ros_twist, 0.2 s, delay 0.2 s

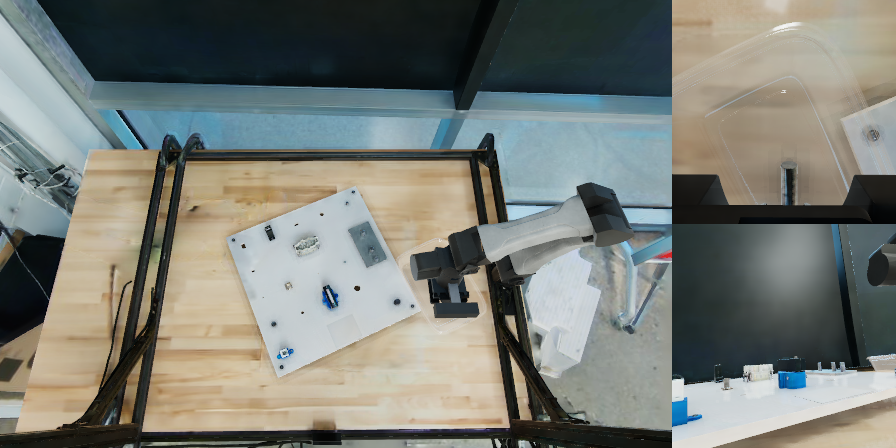R 179 12 43, -2 17 -99, 100 1 -2, 32. Camera 451 304 1059, -1 -40 -92, -100 0 1

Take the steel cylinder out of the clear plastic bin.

twist: {linear: {x: -0.004, y: 0.004, z: -0.022}, angular: {x: 0.00, y: 0.00, z: 0.00}}
gripper: {position: 0.032}
